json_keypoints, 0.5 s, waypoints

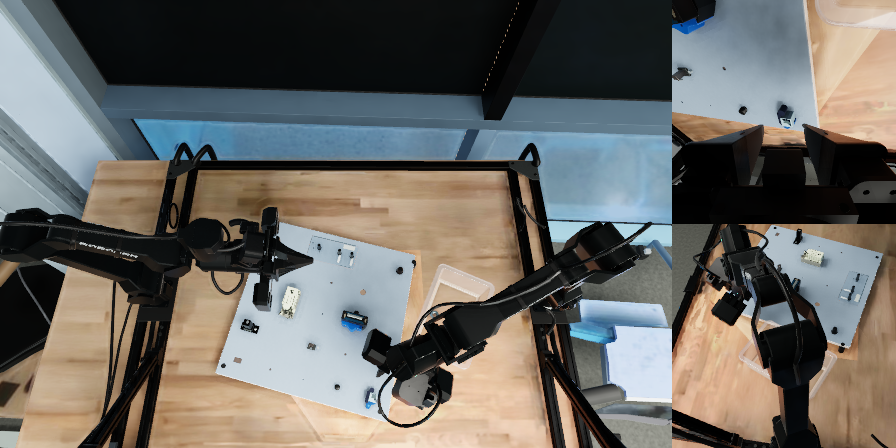R 374 193 93, 45 24 -86, -85 41 -33, 40. Camera 470 309 1046, 2 -43 -90, -100 -2 -1
{"arm": {"points": [320.4, 164.6, 196.3, 399.4, 181.2, 102.6, 348.2, 205.6, 83.0]}}

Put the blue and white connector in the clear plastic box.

{"arm": {"points": [330.7, 185.9, 188.2, 400.5, 200.7, 87.1, 345.7, 218.3, 69.7]}}
